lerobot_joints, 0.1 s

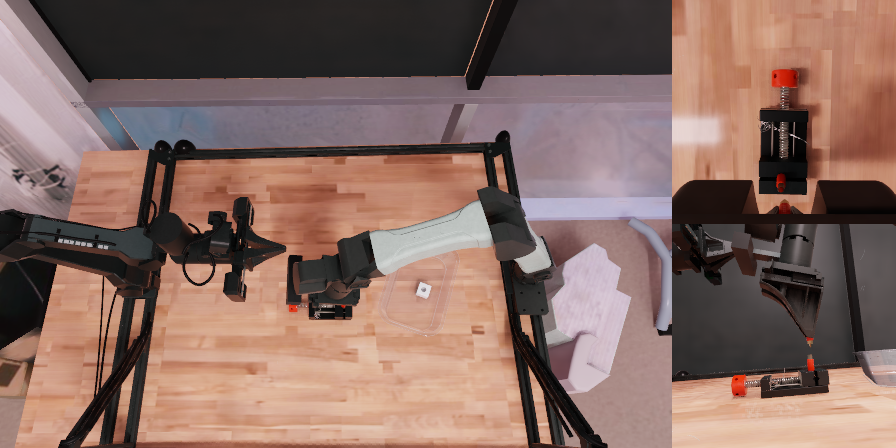R joints 10 122 102 -57 3 9, 420 71 97, 24 0 -97, 0 -100 0, 8. Camera 442 316 1080, 0 -39 -92, -100 1 0
{"j1.pos": 9.6, "j2.pos": 122.2, "j3.pos": 102.5, "j4.pos": -56.8, "j5.pos": 2.7, "j6.pos": 9.5, "grip.pos": 11}

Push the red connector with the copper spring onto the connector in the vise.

{"j1.pos": 9.9, "j2.pos": 123.0, "j3.pos": 102.1, "j4.pos": -55.3, "j5.pos": 2.4, "j6.pos": 9.8, "grip.pos": 0}
